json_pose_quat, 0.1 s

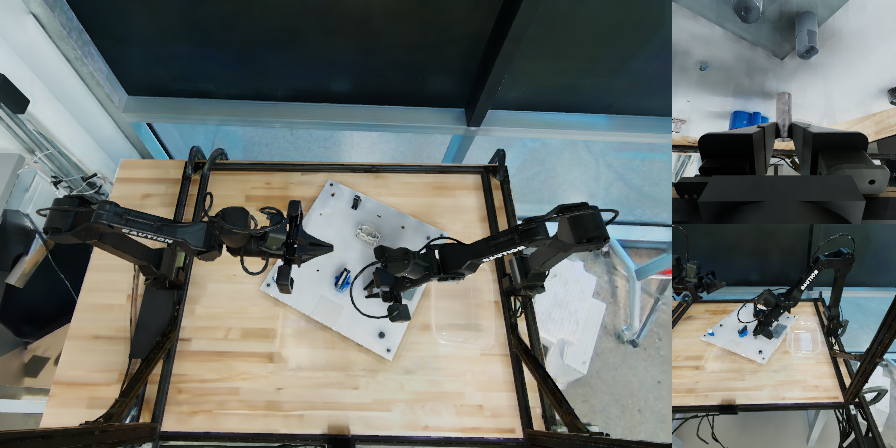R 393 40 64, 71 13 -70, -19 98 -1, 16. Camera 472 307 1023, 1 -43 -90, -100 -2 0
{"arm": {"position": [0.393, 0.040, 0.064], "rotation": [0.389, -0.088, 0.917, 0.031], "gripper": 0.016}}

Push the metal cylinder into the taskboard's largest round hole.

{"arm": {"position": [0.392, 0.039, 0.060], "rotation": [0.393, -0.084, 0.915, 0.028], "gripper": 0.000}}
